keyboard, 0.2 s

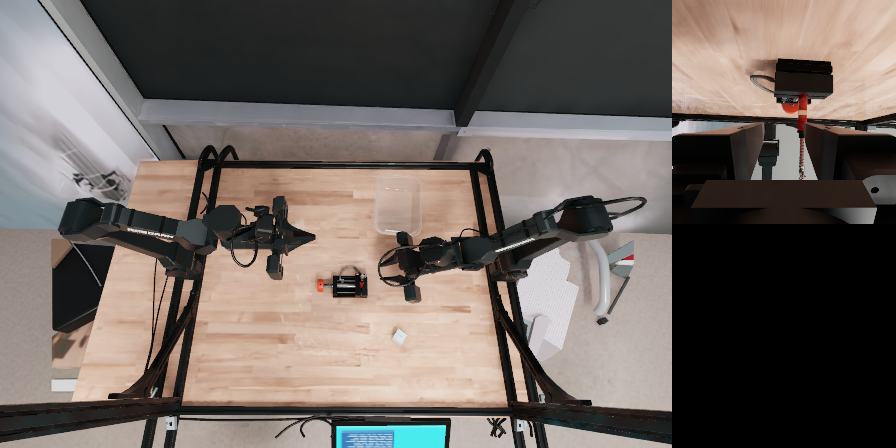R 136 960 295, -86 51 -4, 6 3 -100, 33. Camera 1042, 0 91 42, 100 -1 0

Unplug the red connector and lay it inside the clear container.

> a4 f3 s6 q1 j2 z3
